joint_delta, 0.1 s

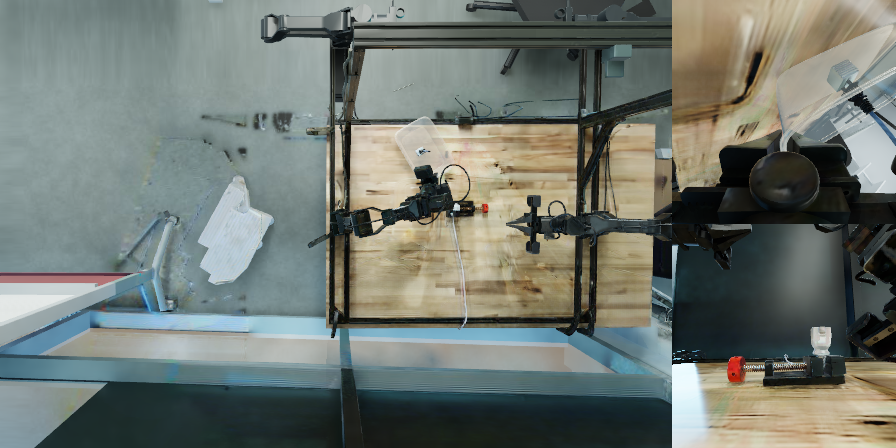R joints 12 100 41 6 -32 5, 346 169 48, 39 64 -67, -42 77 48, 5. Camera -13 84 2009, 0 -5 -100, 100 0 0

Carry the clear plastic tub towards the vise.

R500501500500500500495
